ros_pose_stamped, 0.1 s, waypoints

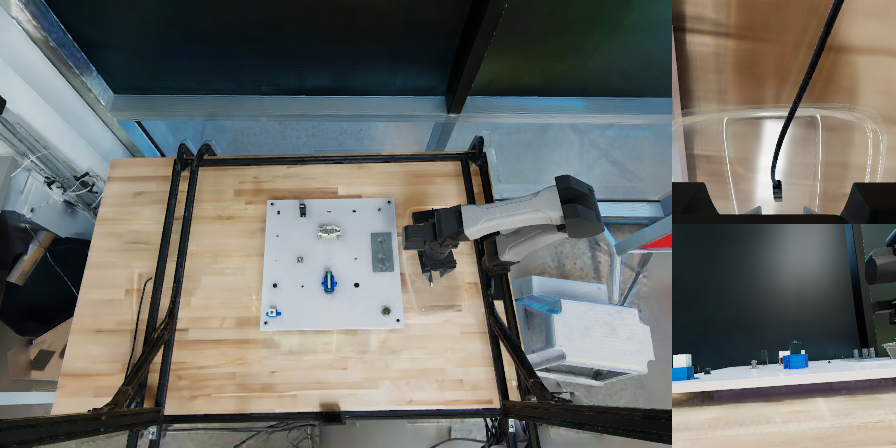R 176 38 51, -4 0 -100, -99 -11 4, 36. Camera 439 317 1078, 0 -39 -92, -100 2 -1
pose: {position: {x: 0.1763, y: 0.0382, z: 0.0510}, orientation: {x: 0.746, y: -0.665, z: -0.016, w: 0.014}}
gripper: {position: 0.0360}

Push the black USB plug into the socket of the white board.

pose: {position: {x: 0.1793, y: 0.0390, z: 0.0405}, orientation: {x: 0.756, y: -0.654, z: -0.006, w: 0.020}}
gripper: {position: 0.0364}
